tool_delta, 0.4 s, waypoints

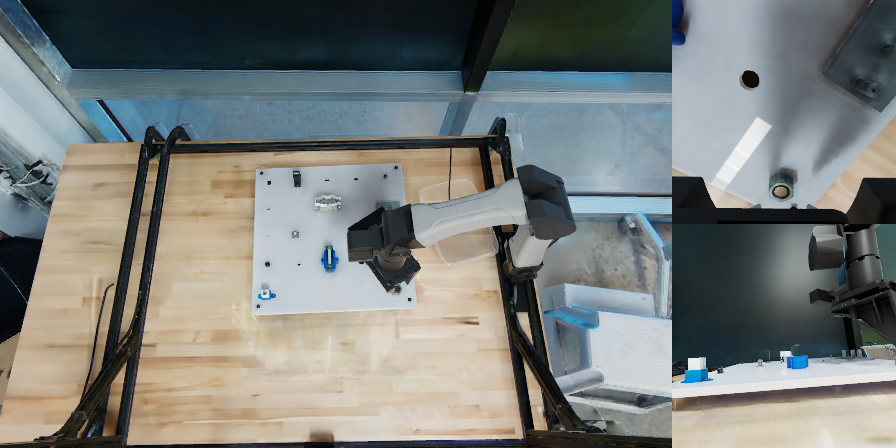R 132 1001 271, 1 100 0, 83 -1 56, 39. Camera 1069, -1 92 39, 100 1 0

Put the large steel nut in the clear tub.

R499499523501500500499
